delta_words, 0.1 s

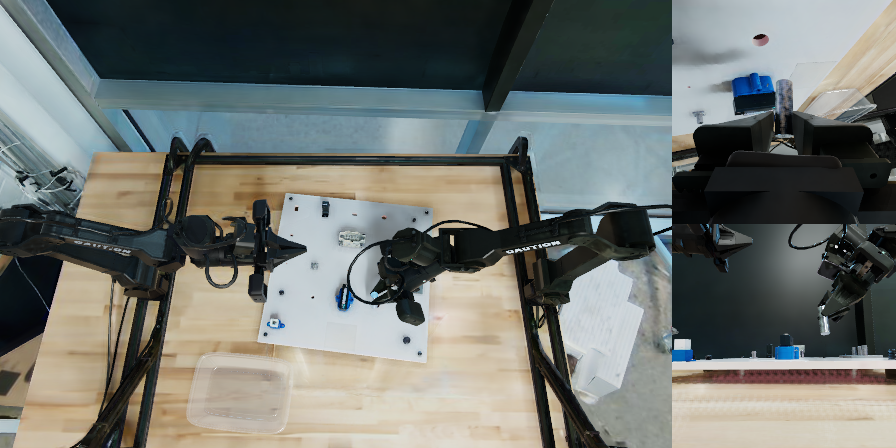R 78 944 249, -68 68 -28, 15 -24 -96, 16. Camera 1053, -1 91 41, 100 1 0

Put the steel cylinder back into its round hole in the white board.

R right 5 down 13 away 6 tipaway 0 close 16
